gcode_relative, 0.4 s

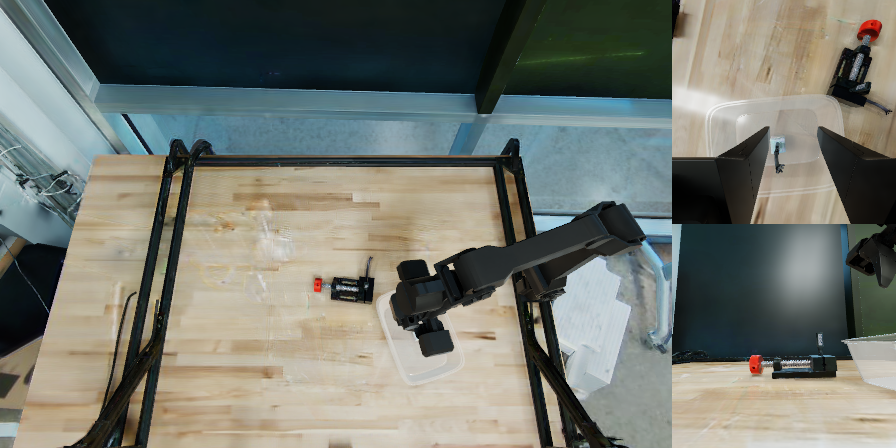R 325 97 139, 33 8 -94, 23 -97 -1, 44. Camera 476 303 1039, 0 -42 -91, -100 -1 0

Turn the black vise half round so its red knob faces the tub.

G91 G1 X82.5 Y-40.3 Z-25.6 A-1.0 B5.6 C-9.7 S44.2
